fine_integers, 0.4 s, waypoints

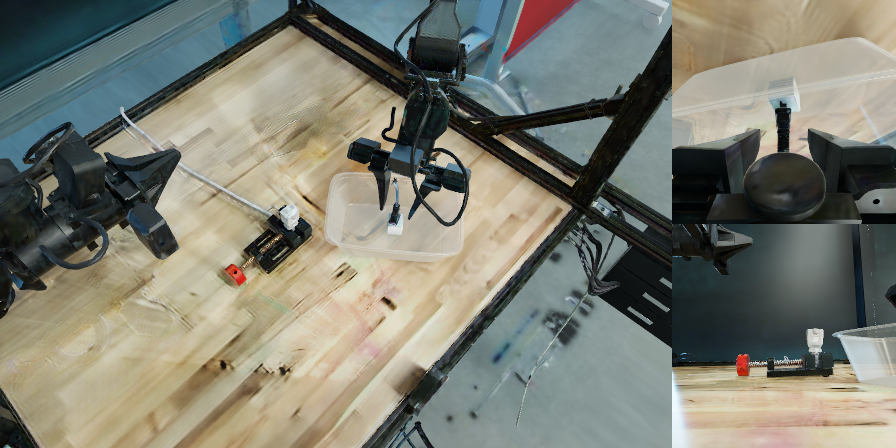R 285 164 59, 53 22 -82, -38 93 1, 43. Camera 693 430 747, -39 -38 -84, -70 71 -1
28513,16365,5909,-4858,24863,1616,4272

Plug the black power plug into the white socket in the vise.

28964,16556,4972,-4858,24853,1617,4170
